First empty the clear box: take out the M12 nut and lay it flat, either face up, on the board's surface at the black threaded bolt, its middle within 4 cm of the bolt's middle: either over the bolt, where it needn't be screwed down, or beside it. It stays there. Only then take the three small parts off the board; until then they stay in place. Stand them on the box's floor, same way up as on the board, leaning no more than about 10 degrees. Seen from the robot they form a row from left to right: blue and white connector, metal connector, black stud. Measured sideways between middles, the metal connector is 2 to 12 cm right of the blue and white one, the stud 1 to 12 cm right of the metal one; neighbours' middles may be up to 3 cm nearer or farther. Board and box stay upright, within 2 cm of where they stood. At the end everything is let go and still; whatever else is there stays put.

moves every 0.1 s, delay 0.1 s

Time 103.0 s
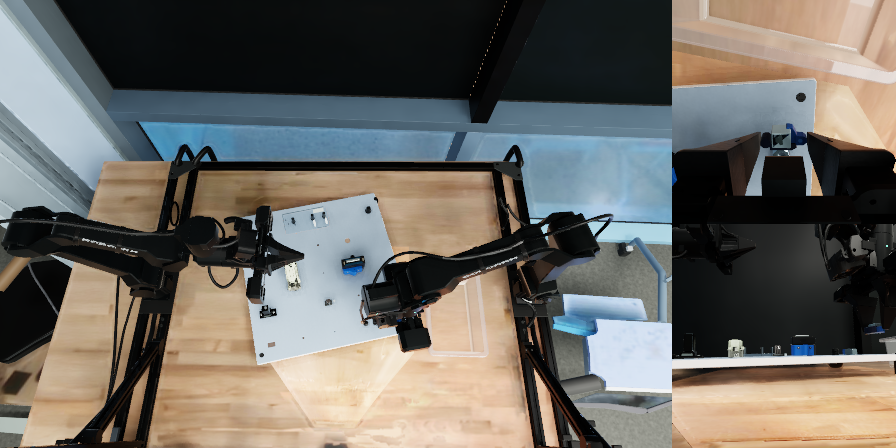C565 R533745310493600499517500401042

R508498499500502500490
R515496498500503500490
R532492496500506500490
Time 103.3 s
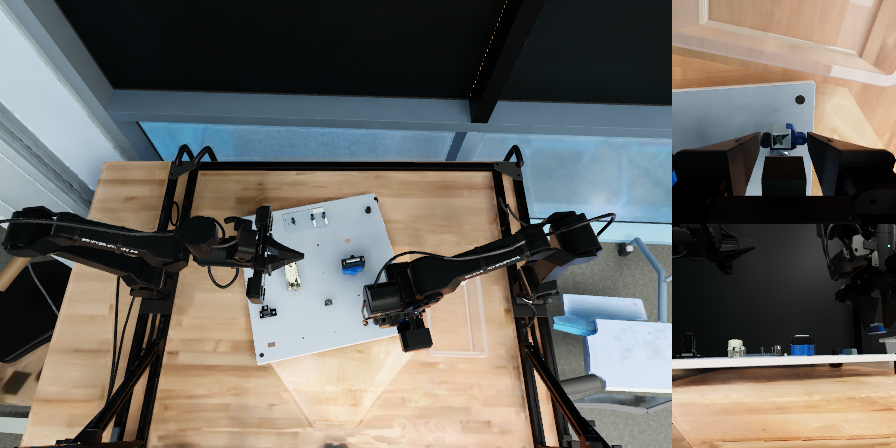C565 R535745310493600499516500401042

R545489495499509499490
R553490494499510499490
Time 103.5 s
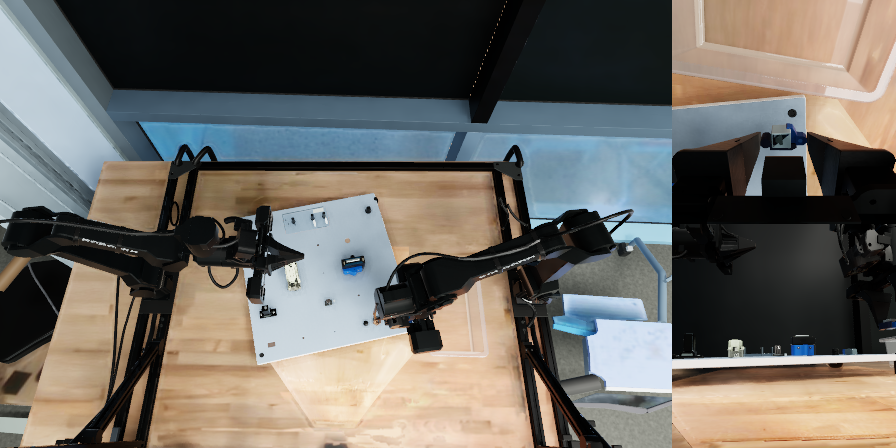C565 R539744309492600499514500401042

R555492494499511499490
R544506495500507500490
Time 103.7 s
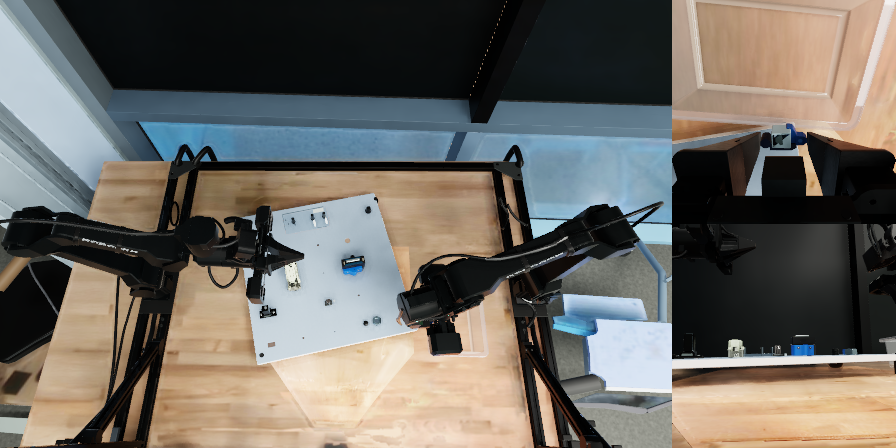C565 R550741307493600499506499400042

R532518496500505500490
R517533498
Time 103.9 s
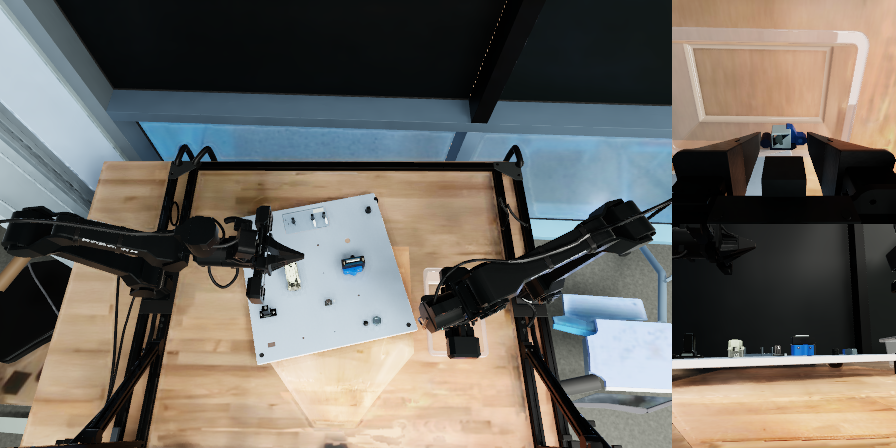C565 R561743306494600500499499400042

R507540499
R501535500
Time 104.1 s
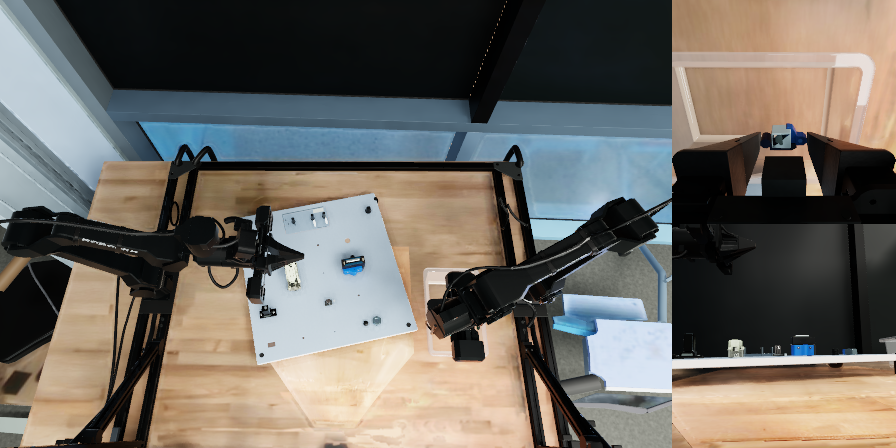C565 R564749305493600500497500400042

R500526500
R500517500
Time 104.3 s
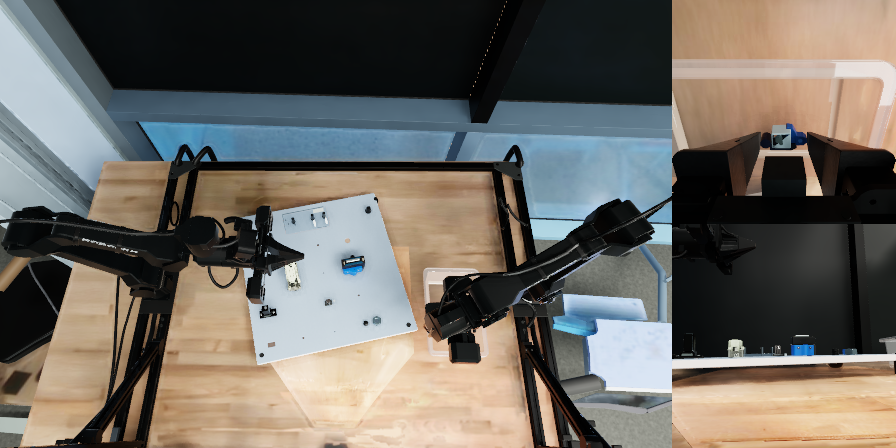C565 R564756305493600500497499400042

R500513501
R499508500
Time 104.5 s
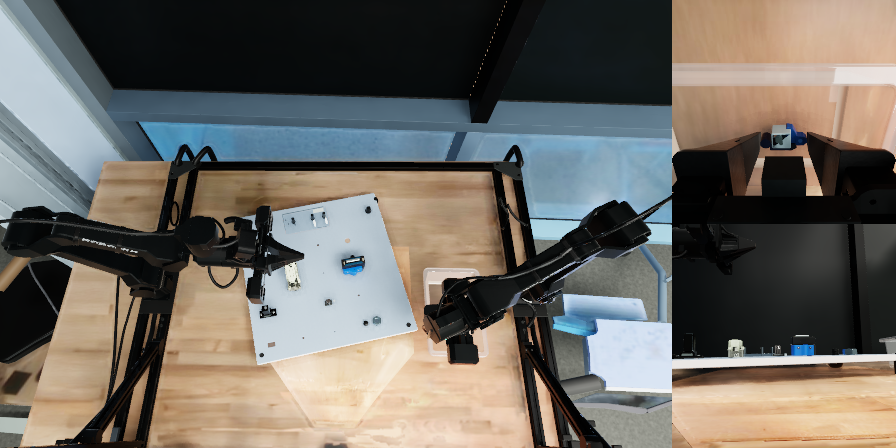C565 R564759305493600500497499400042

R500506500
R500503500500501500514
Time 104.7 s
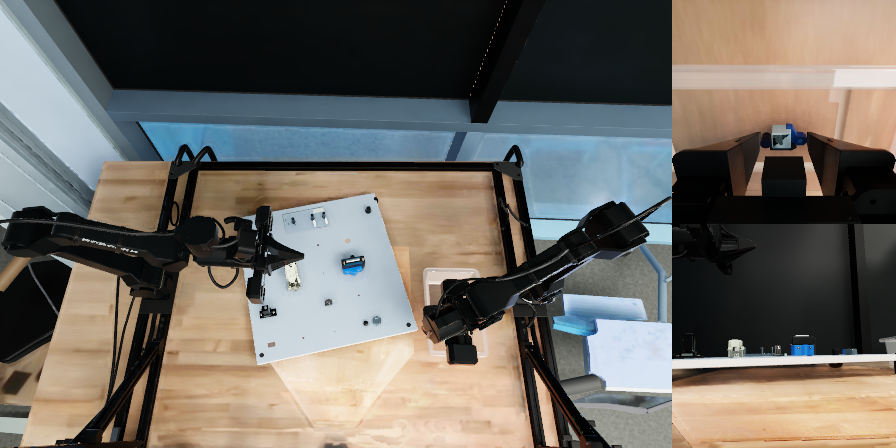C565 R564761305493600500498499400042

R500501500500501500509
R500500500500500500508
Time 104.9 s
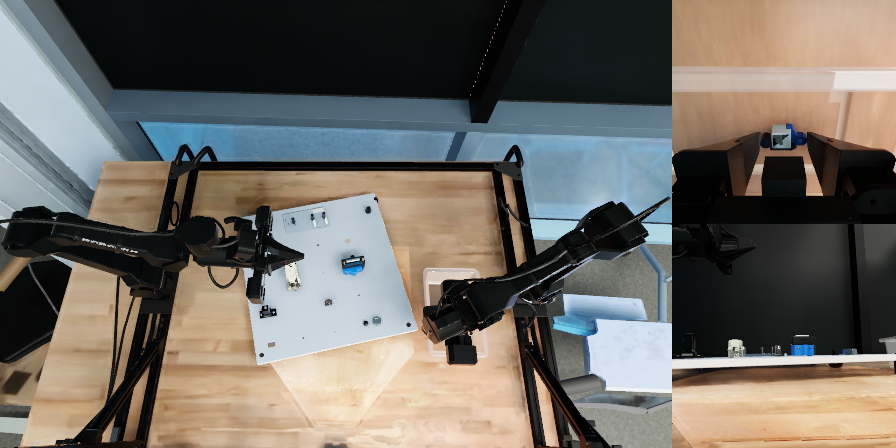C565 R564761305493600500497499400046

hold
hold
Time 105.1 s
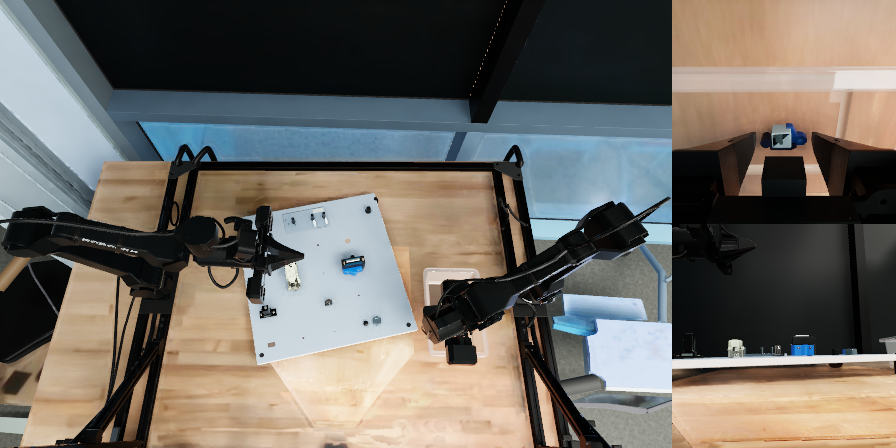C565 R564761305493600500497499400051

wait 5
R500492500
R500483500
R499466500500499501500
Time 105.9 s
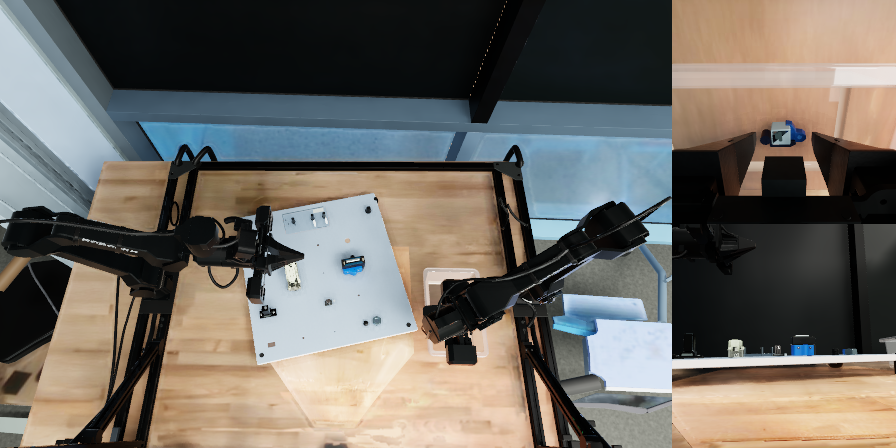C565 R564761305493600499497499400051

R498455501
R486457503500499503495
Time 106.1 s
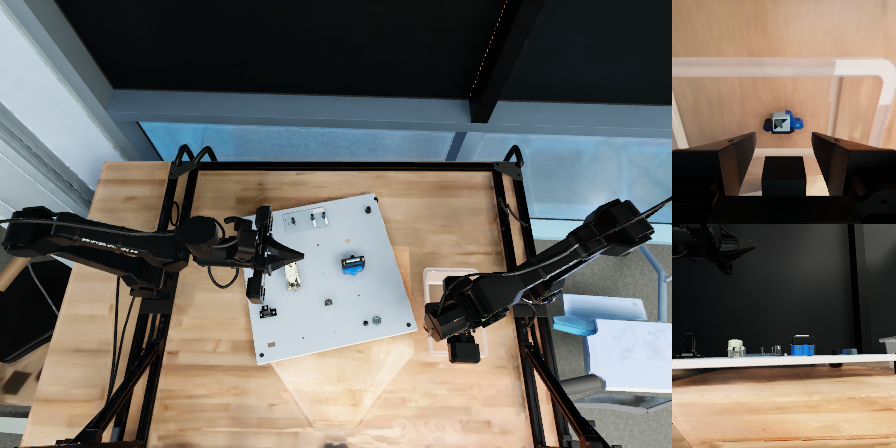C565 R564752305493600500497499400051

R476466505500498504495
R458482508500496506493
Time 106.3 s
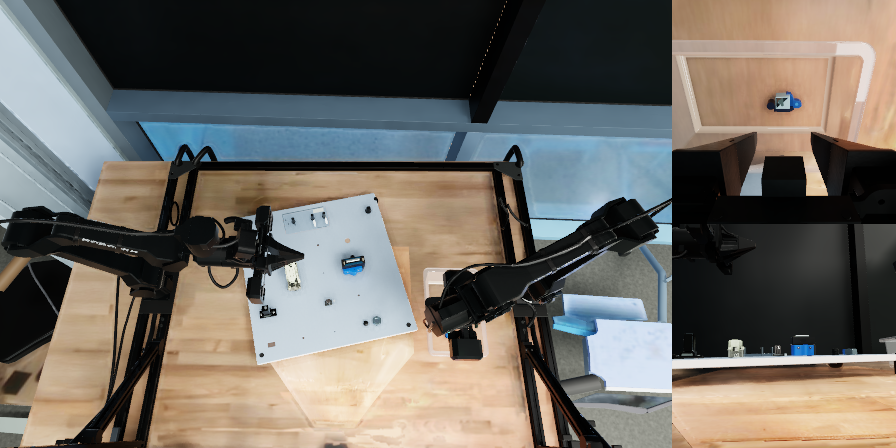C565 R562745305492600500498499400049

R445494511499495508500
R438501512499495509494
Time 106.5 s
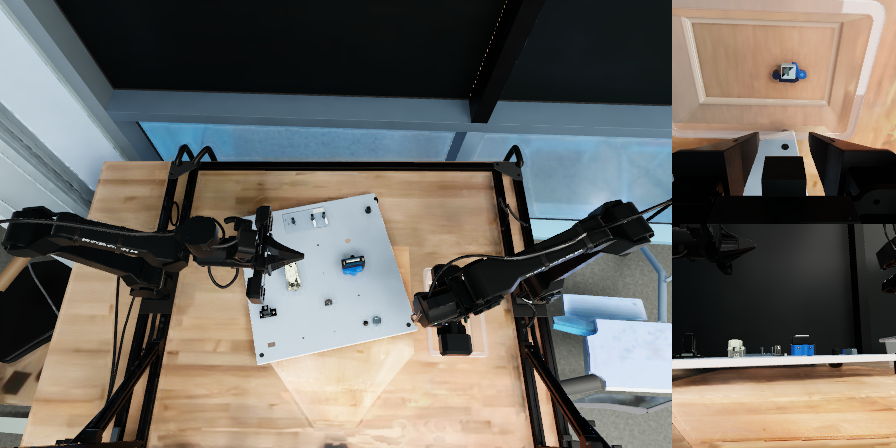C565 R555741307488599499500499400045

R435503511499494510500
R435504510500494510493
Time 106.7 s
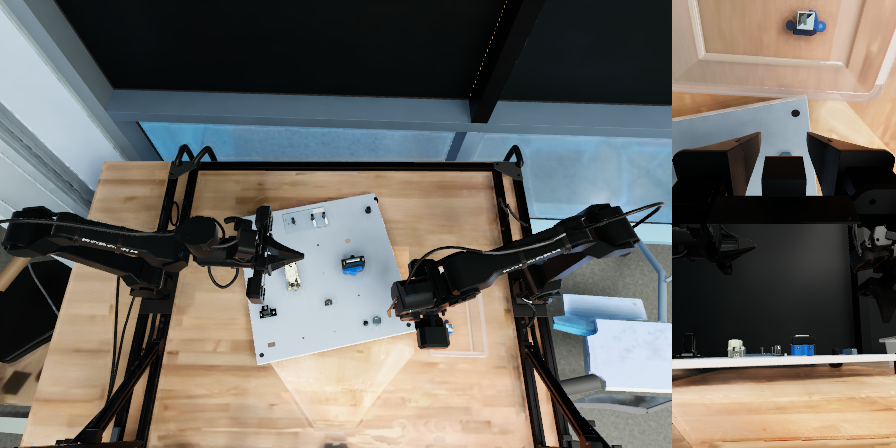C565 R539742311480598498505499400040

R435504510499494510495
R436504512499494510500
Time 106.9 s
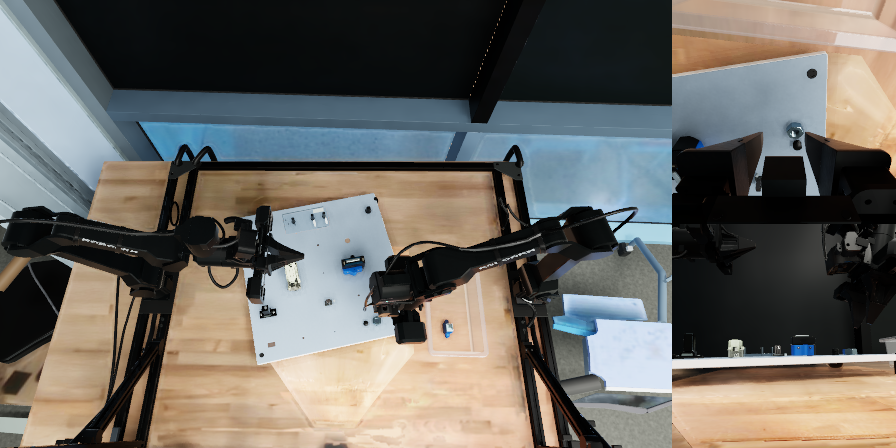C565 R526743313473596497509499400037

R437504512499494510500
R447503509500495508500
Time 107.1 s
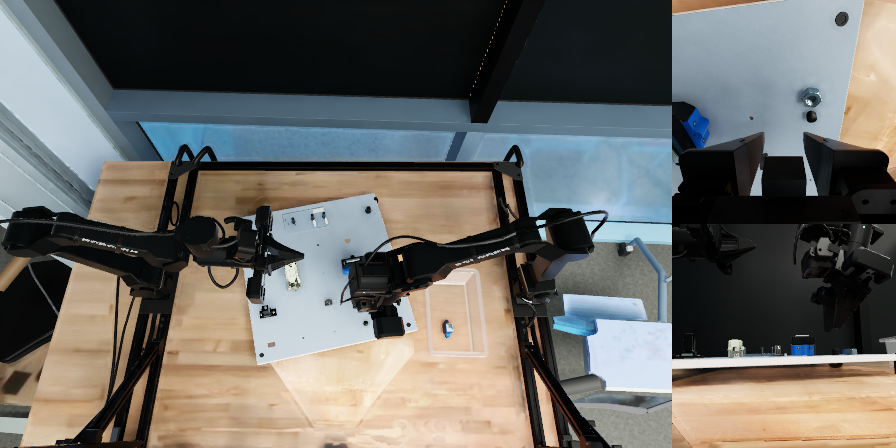C565 R513744316467594495513499401035

R457503507500496506500
R473501504500497504500
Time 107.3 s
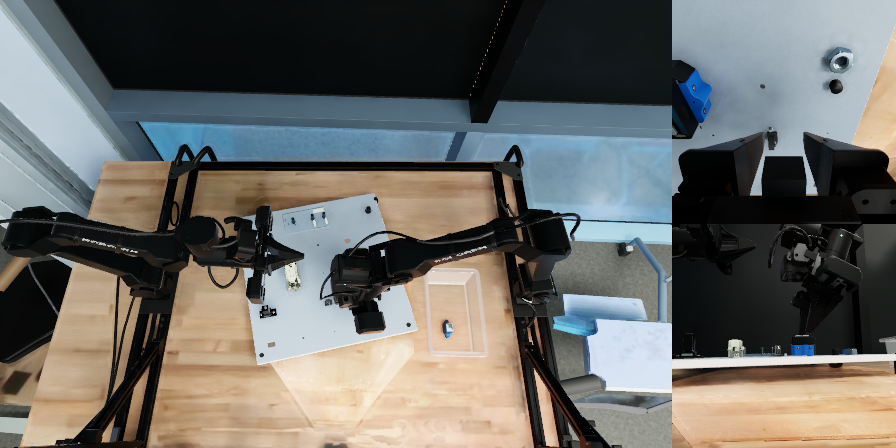C565 R503746318463593494517500401035

R483500503499498503500
R493501502
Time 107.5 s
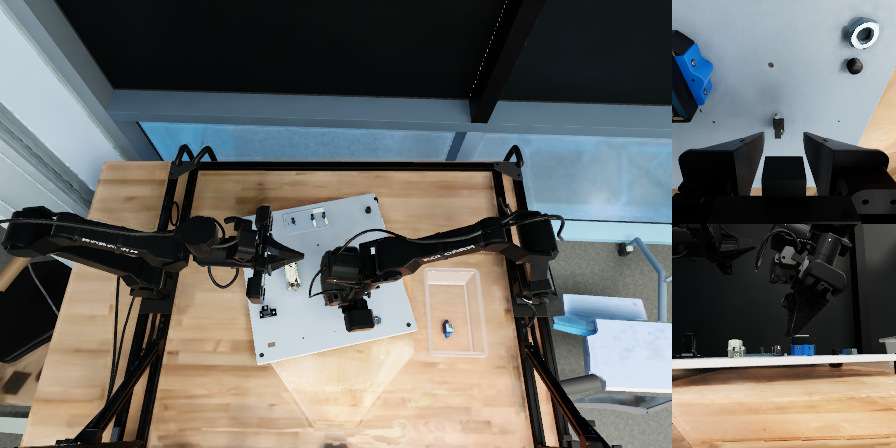C565 R498746319460592493518500402035

R497500500
hold
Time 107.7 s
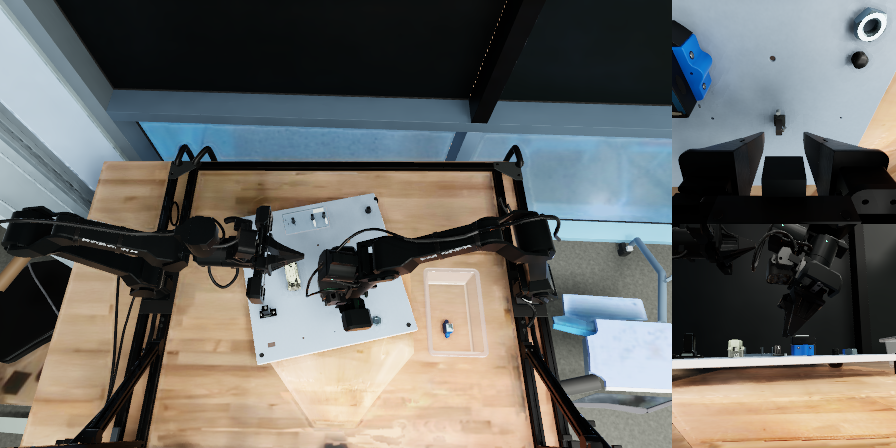C565 R497746320460591492519500402035

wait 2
R495505500
R488510500
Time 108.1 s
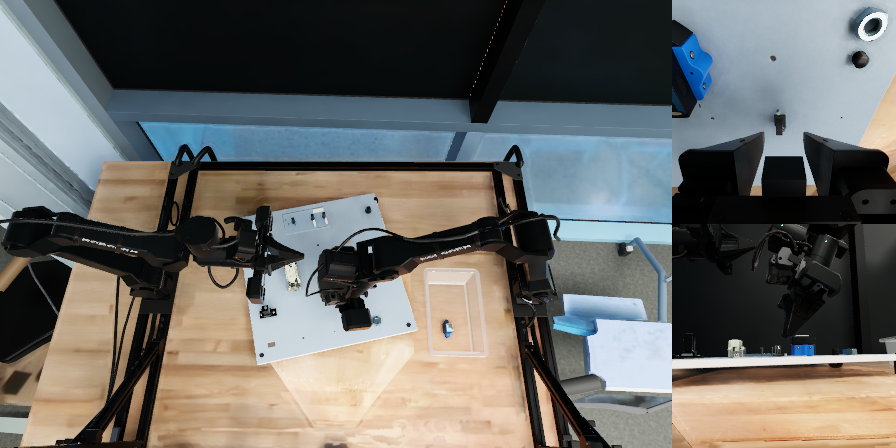C565 R496746320460591492519500402035

R489513500
R492512500
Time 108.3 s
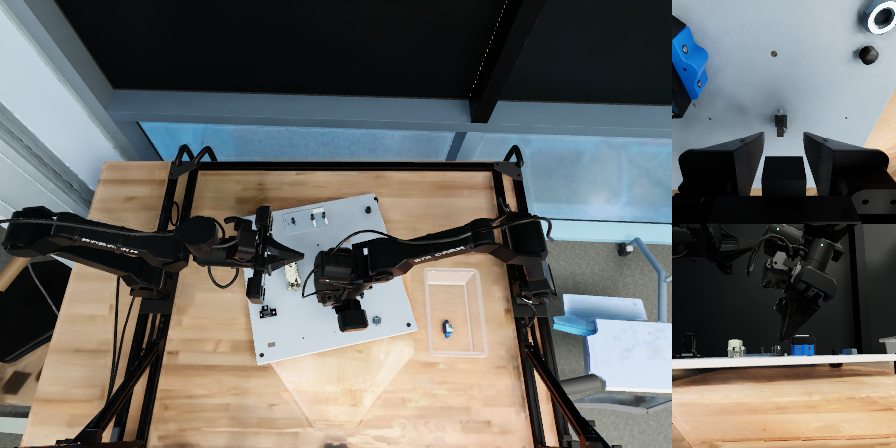C565 R494749319460591492519500402035

R496509501
R498507501
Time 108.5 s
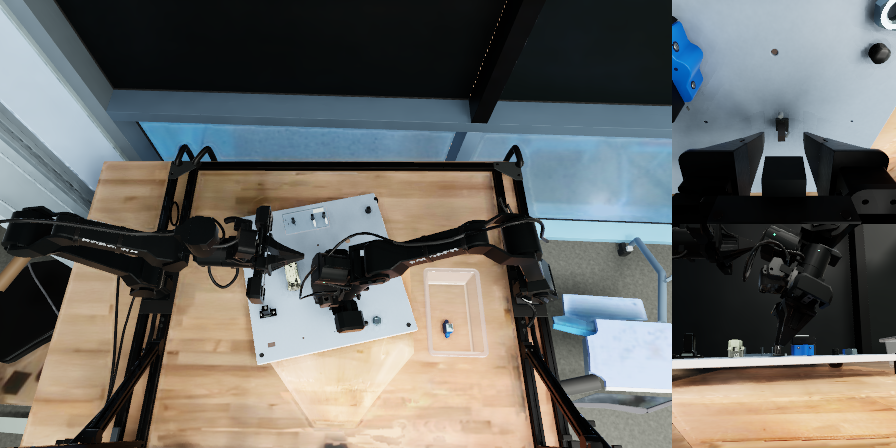C565 R493751320460591492519500402035

R499503500500500500465
R500501499500500500465
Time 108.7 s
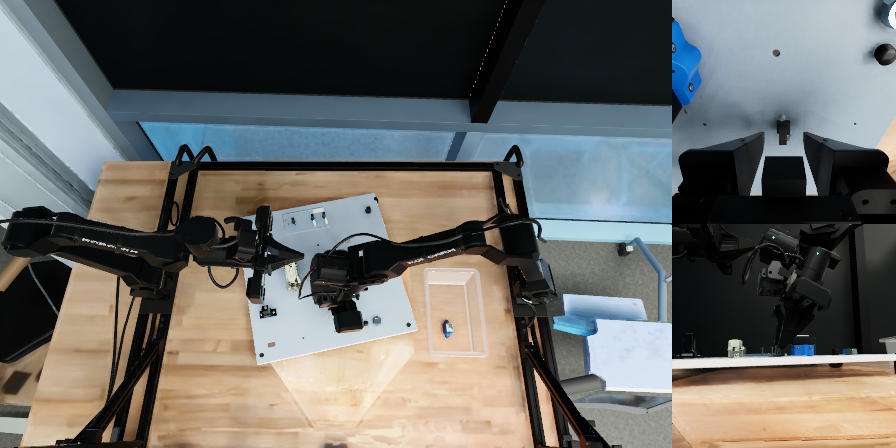C565 R492752320460591492519500402029

R501500500500500500478
R500501500500500500490
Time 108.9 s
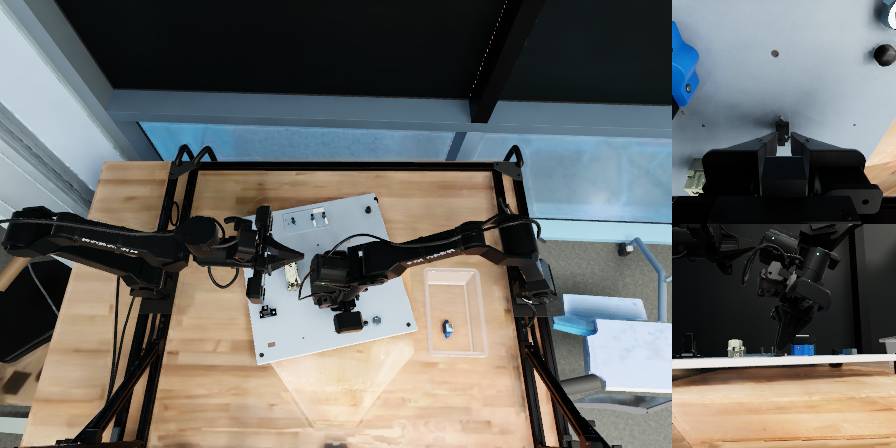C565 R492752319460591492519500402011

R501501501500501500490
R500500500500500500490
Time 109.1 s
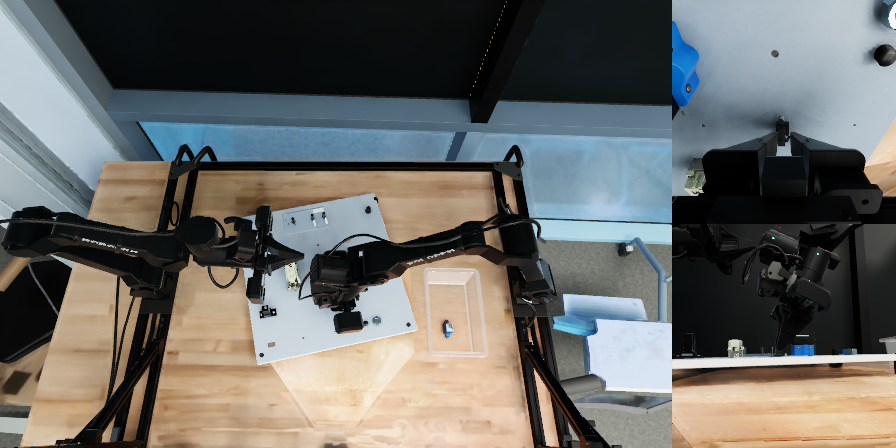C565 R492752319460591492519500402011

R501497500
R500493500
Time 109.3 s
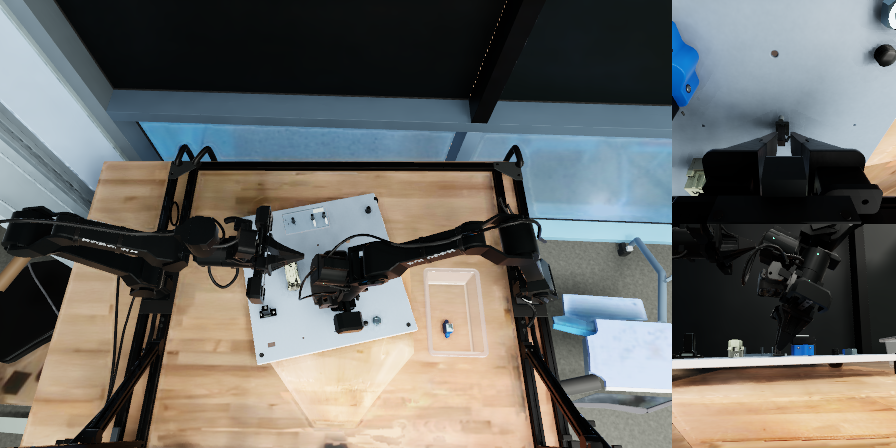C565 R492752319460591492519500402011

R500490500
R501488500
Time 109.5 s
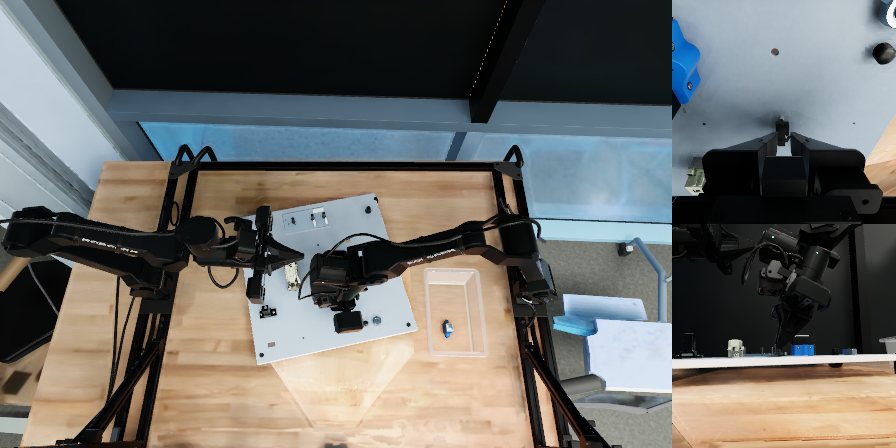C565 R492752319460591492519500402011

R508484500
R515480500
